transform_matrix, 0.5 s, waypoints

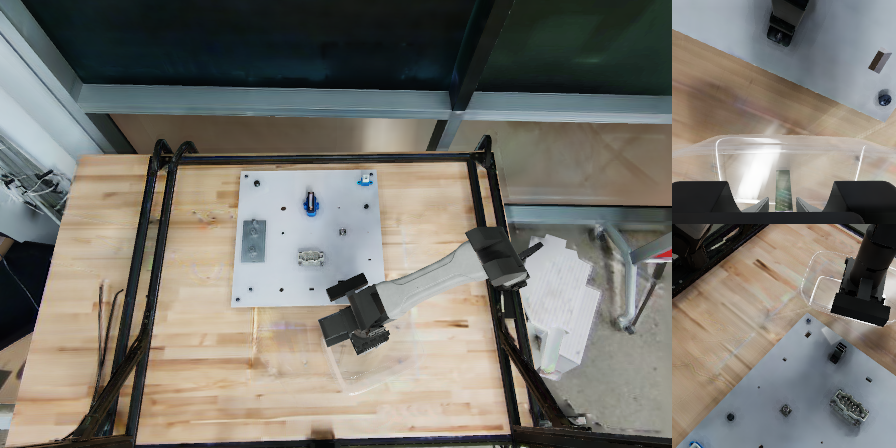R 352 171 50, -2 0 -100, -91 -41 2, 27. Camera 454 296 1065, -3 -40 -92, -100 2 2
matrix: 0.407 -0.913 -0.019 0.352 -0.913 -0.407 -0.004 0.171 -0.004 0.019 -1.000 0.050; gripper: 0.027

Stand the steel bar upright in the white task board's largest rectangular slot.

matrix: 0.407 -0.913 -0.021 0.351 -0.913 -0.407 -0.005 0.171 -0.004 0.021 -1.000 0.050; gripper: 0.000
